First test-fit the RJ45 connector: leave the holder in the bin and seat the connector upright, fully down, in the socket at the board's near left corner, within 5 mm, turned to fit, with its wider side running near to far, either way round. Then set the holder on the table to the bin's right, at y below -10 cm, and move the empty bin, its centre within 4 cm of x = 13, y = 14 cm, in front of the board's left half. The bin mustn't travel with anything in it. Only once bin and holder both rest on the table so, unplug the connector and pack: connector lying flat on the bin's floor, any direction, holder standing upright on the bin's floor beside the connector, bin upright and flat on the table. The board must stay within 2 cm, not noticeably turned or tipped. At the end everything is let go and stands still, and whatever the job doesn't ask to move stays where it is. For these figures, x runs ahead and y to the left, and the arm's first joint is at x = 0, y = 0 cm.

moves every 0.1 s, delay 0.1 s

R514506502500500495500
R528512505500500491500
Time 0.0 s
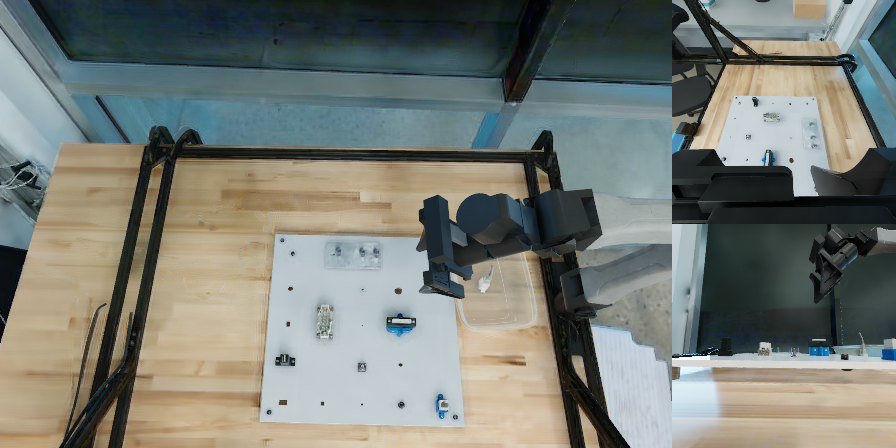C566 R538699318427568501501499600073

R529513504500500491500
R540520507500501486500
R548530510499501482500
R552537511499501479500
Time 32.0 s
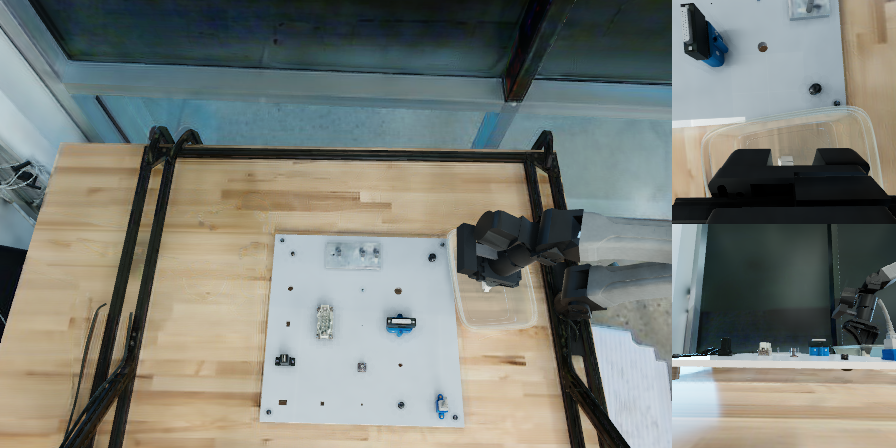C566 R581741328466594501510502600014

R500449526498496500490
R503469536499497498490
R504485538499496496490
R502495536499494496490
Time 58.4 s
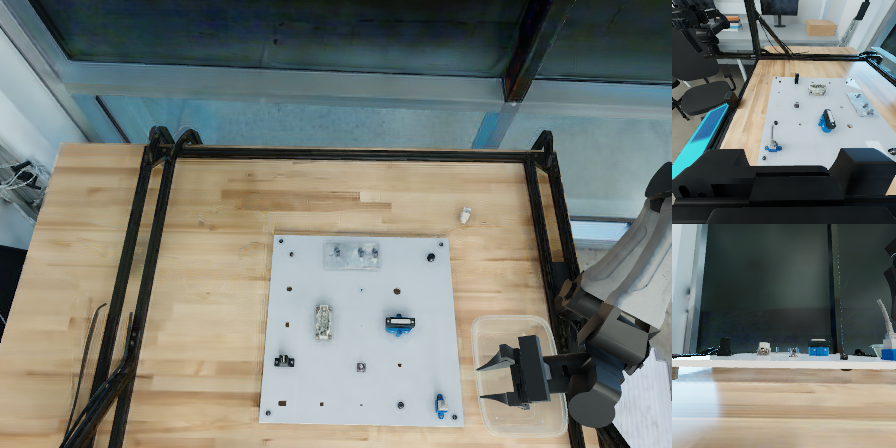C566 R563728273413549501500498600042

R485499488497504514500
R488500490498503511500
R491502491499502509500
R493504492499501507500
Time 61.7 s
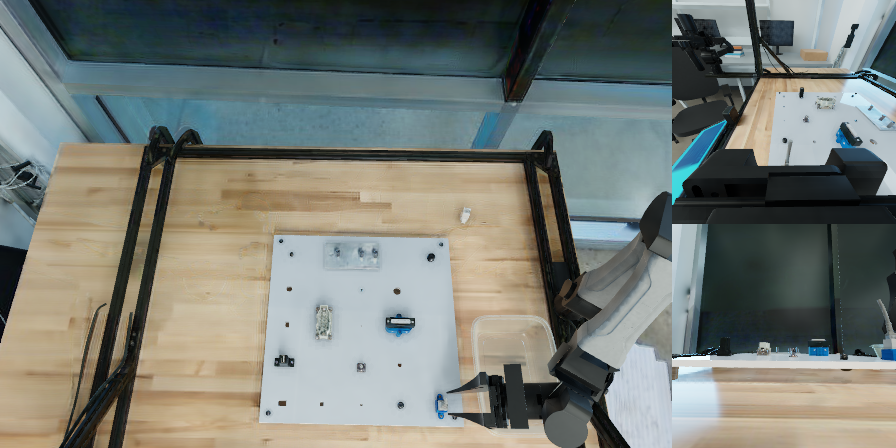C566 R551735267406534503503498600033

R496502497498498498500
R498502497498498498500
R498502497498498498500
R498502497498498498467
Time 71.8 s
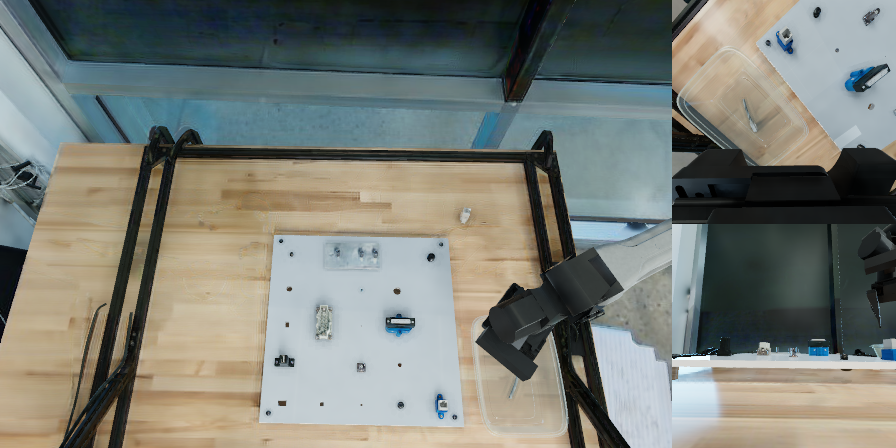C566 R584725308487599494429495570045

R500503537492515503500
R498504537492515504500
R497505537492516505500
R493505538493517506500
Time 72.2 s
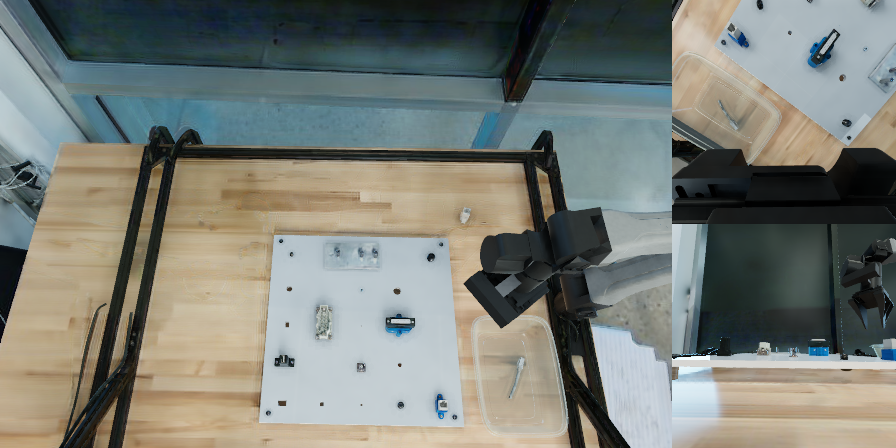C566 R584725322482598491447498585045

R490506538495517506500
R490506527497511505500
R488507529498511505500
R486506534499514505500
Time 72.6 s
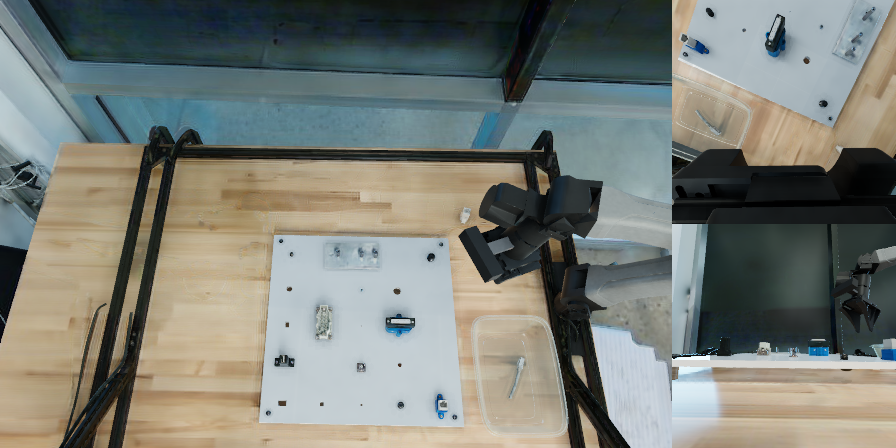C566 R583726332476597491463499593045

R488505531499514505500
R486505535500515506500
R484504539500516507500
R485503535500514507500
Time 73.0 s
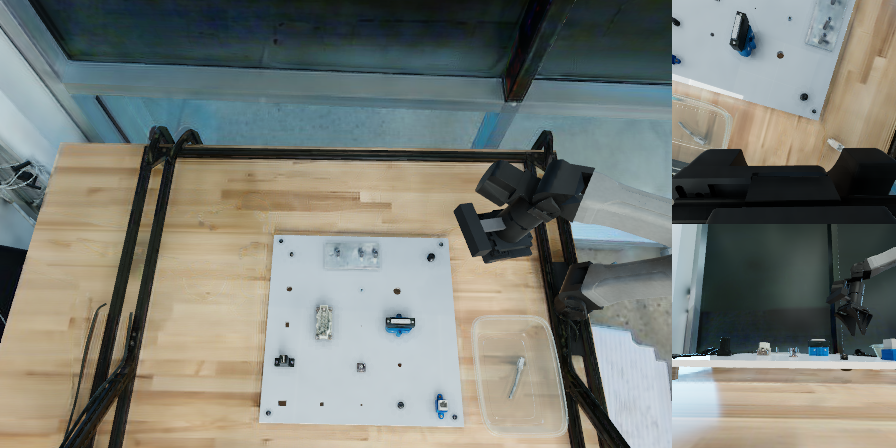C566 R582728342474596494480500598045

R485504538501516507500
R485504540501517507500
R487503535501515506500
R486505539501518506500
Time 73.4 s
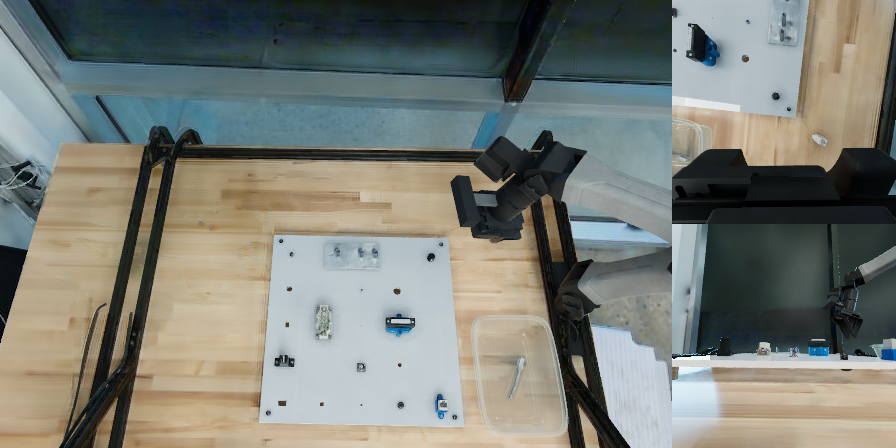C566 R581730353471596499495500600045

R487505540501519507500
R488504536500518506500
R488505536501517506500
R488505531501515506500
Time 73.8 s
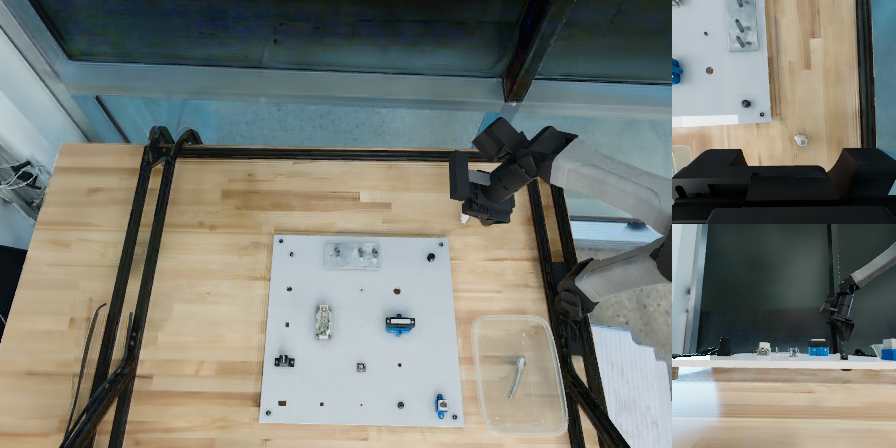C566 R579732362469595503510500599045

R489506531501515506500
R491505526501513506500
R493507518501509504500
R495509512500506503500
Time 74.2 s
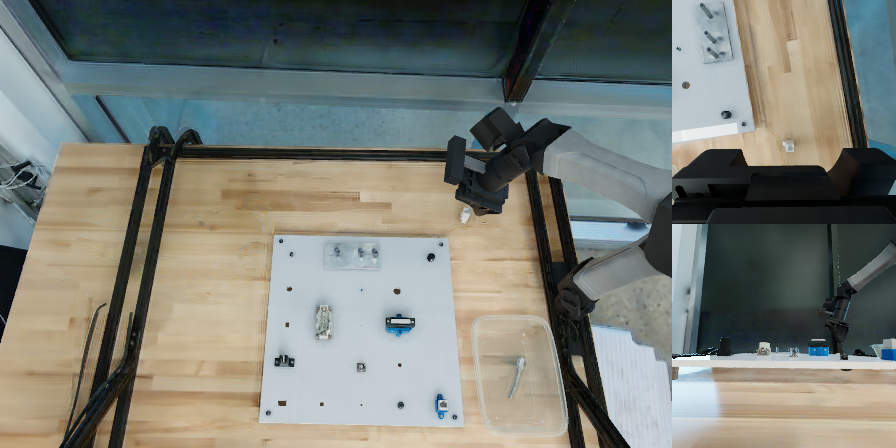C566 R578734368467594508520499598045

R497511508499504502500
R499513505499504501500
R501514503498503501500
R503517501497503500500
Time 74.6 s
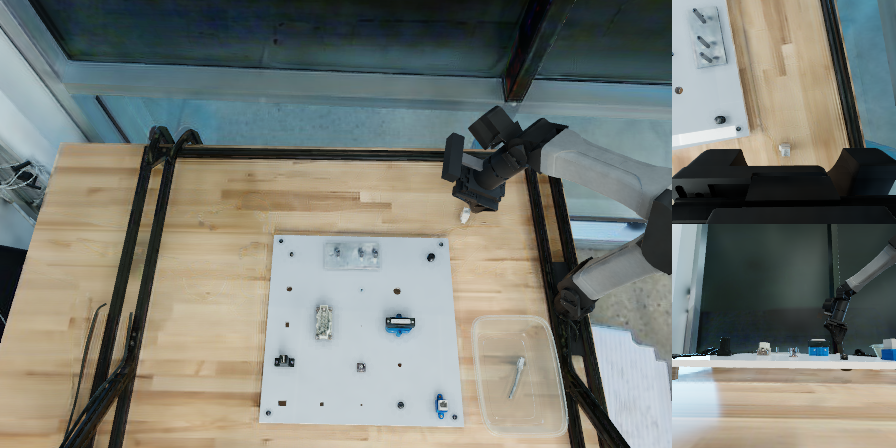C566 R576735369466594509520498598045

R505519500496503499500
R505517500497503499500
R504514500497503500500
R503511501498503500500
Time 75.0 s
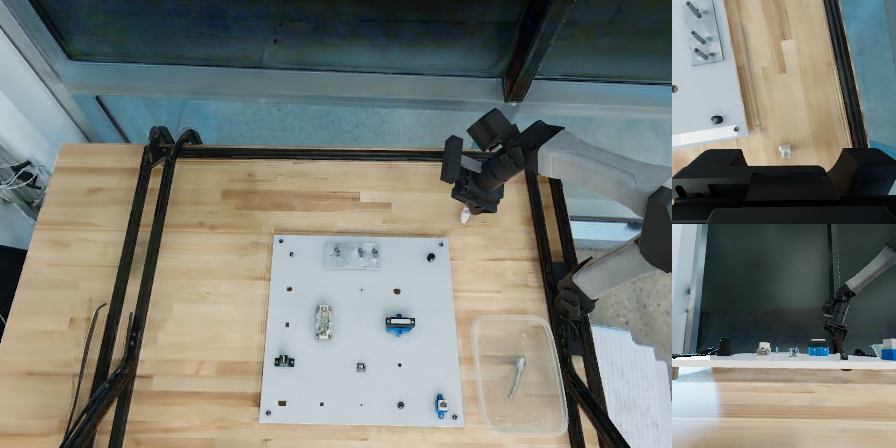C566 R577737369467594508521499598045

R503510501498503500500
R503510501498503500500
R503510500498503500500
R503508500498502500500
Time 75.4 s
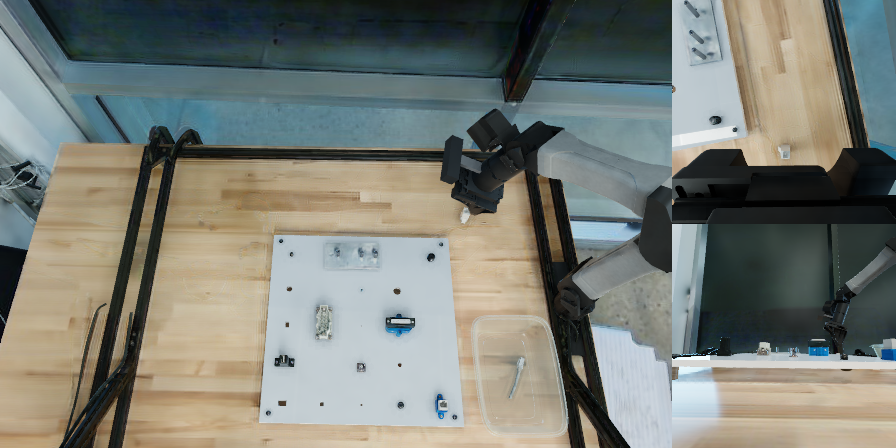C566 R577739369467594508521499598045

R501505500
hold
hold
hold
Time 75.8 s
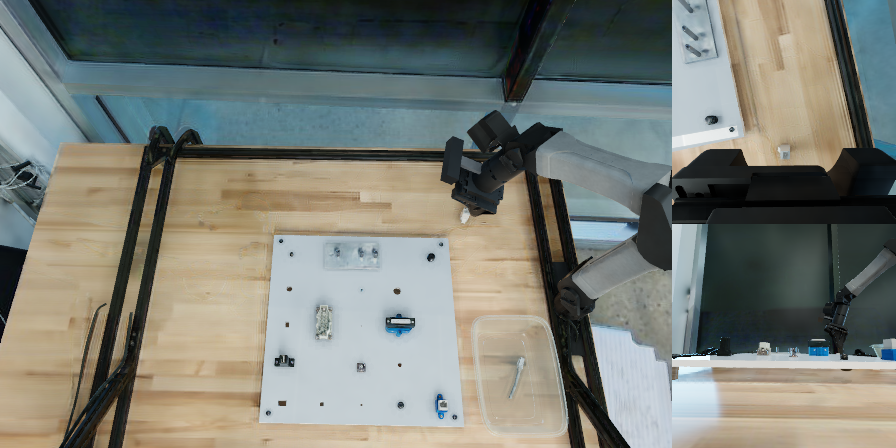C566 R577740370467594507522500597045

hold
hold
R497505502501500500490
R494511504502500501490
R493516504
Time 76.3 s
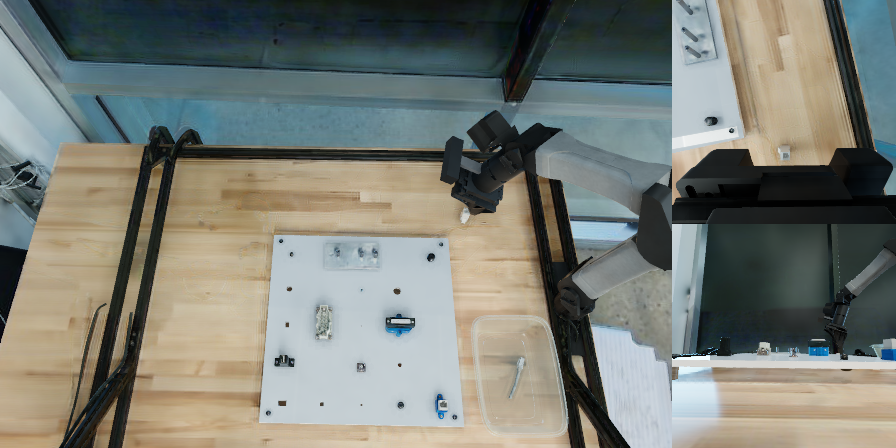C566 R577742370466594507523501597033

R493516503501499501500
R493511503
R493508502
R494506501
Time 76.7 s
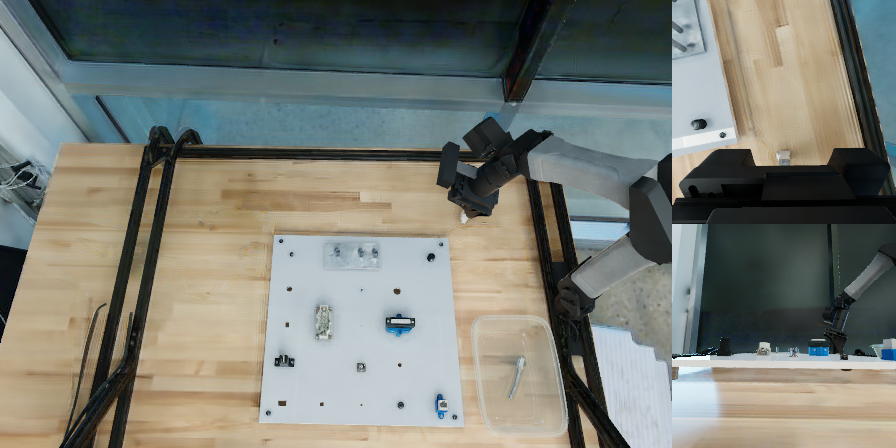C566 R577746370466594507524501597035

R495507500501498500500
R496507498
R497507497500498499500
R499506497
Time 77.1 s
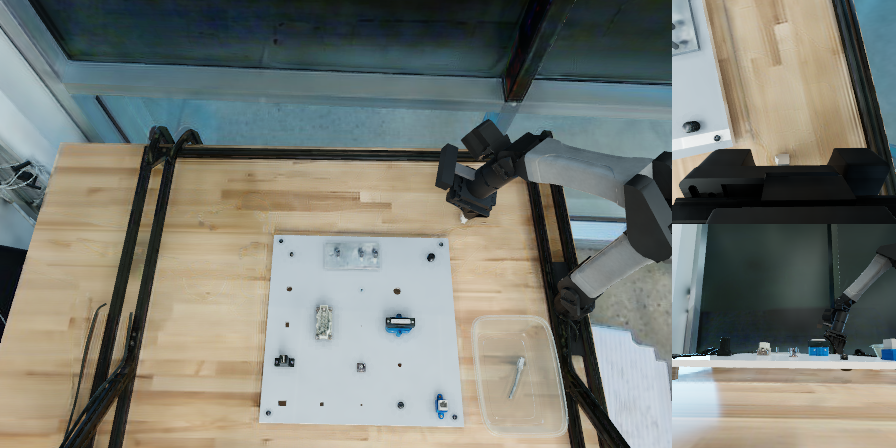C566 R577749370467594507524501597035

R498504498
R498502499
R497500499
R497500499
